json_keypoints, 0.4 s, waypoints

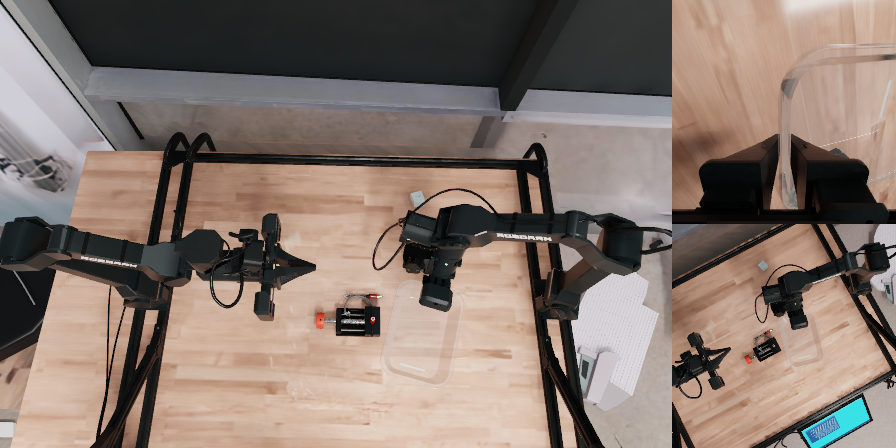R 284 -14 70, 12 35 -93, 22 90 36, 6. Camera 493 275 1124, 1 -39 -92, -100 -3 1
{"arm": {"points": [270.0, -55.0, 181.4, 281.3, -25.6, 64.9, 287.2, -1.7, 74.4]}}

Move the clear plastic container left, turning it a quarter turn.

{"arm": {"points": [213.8, 20.8, 181.3, 238.9, 46.0, 66.3, 250.8, 60.3, 73.7]}}
